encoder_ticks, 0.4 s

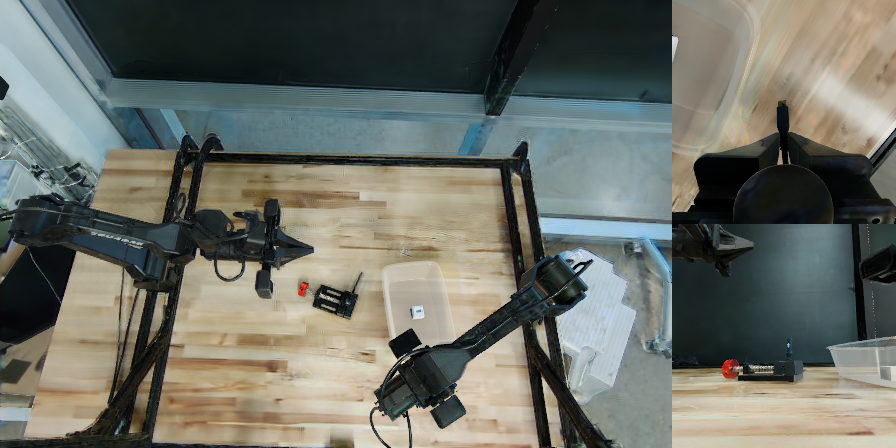R joints 35 118 92 -70 -2 3, 293 215 76, -11 -2 -99, -53 85 4, 8. Camera 471 300 1057, 2 -41 -91, -100 -3 -1
2447,3391,3095,1250,2021,2082,8

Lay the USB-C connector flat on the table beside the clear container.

2453,3454,3093,1276,2032,2129,2
